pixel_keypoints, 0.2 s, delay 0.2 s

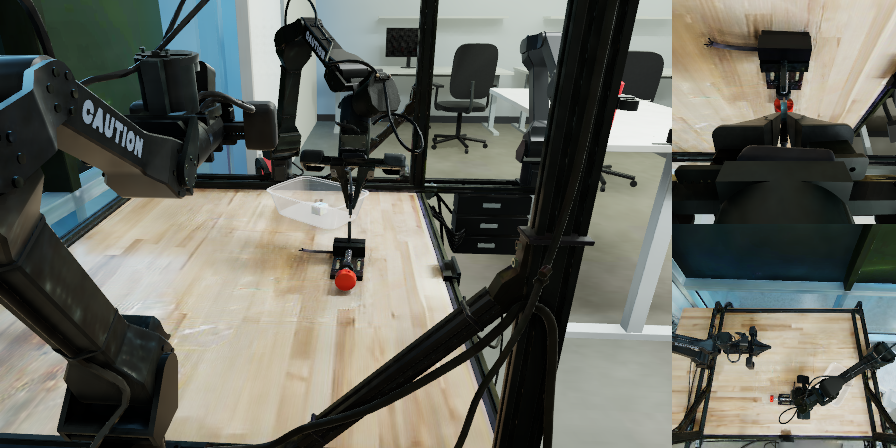R 27 -38 861, -6 98 -17, 100 5 -5, 6. Camera 414, 0 -92 -39

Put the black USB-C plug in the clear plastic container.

R517366509508460509519461509
